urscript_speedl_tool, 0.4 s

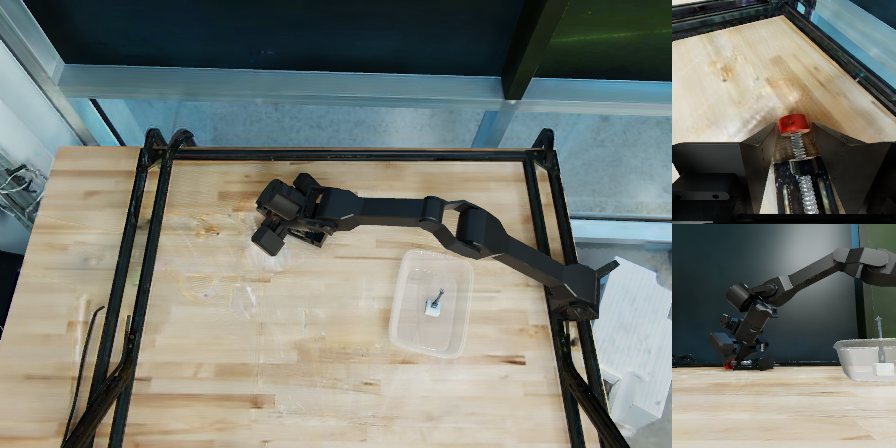R -141 1009 510, -53 73 43, 55 -9 83, 41. Camera 1036, 0 90 43, 100 0 0

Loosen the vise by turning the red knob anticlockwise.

speedl(in_tool([0.000, -0.003, 0.000, -0.19, 0.00, -0.23]), a=5)
rq_move(174)
